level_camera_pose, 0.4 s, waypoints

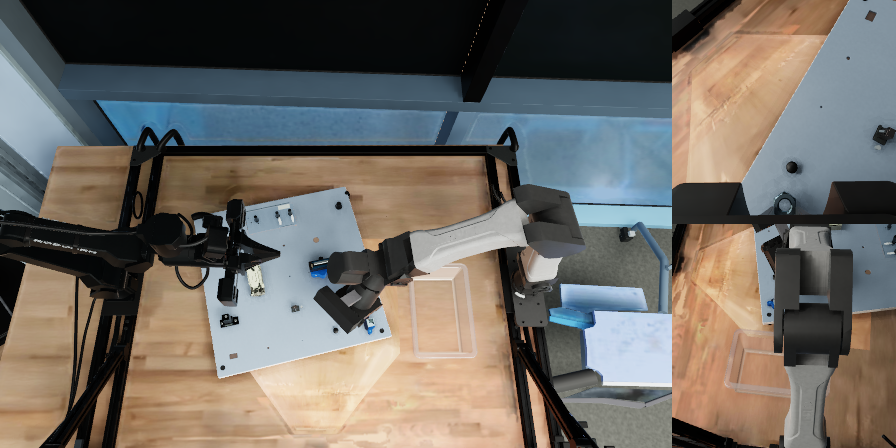R 50 1008 211, -39 81 -44, -69 6 72, 16. Camera 1073, 1 92 39, 100 -1 0
R513752303461581456431506572016

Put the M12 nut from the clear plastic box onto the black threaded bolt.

R506751300455577455430501571000
